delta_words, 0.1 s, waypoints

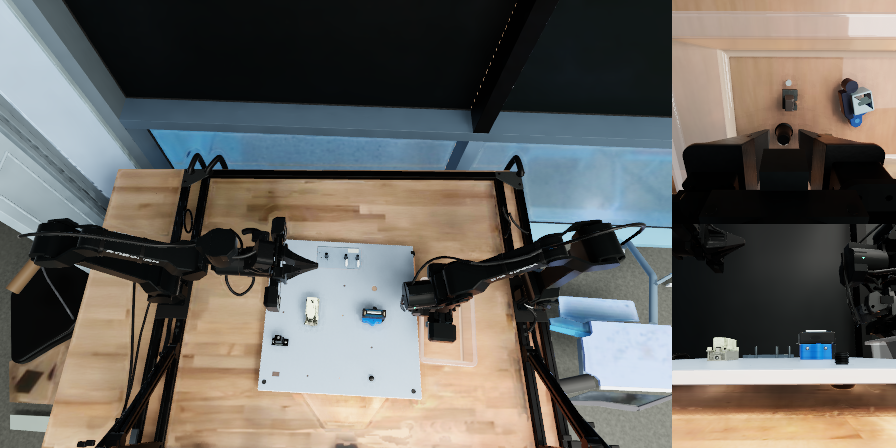R 252 1058 256, 1 100 1, -8 1 -100, 25. Camera 1079, 0 91 42, 100 0 0

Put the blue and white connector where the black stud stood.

R right 1 up 15 near 1 tipaway 0 close 1
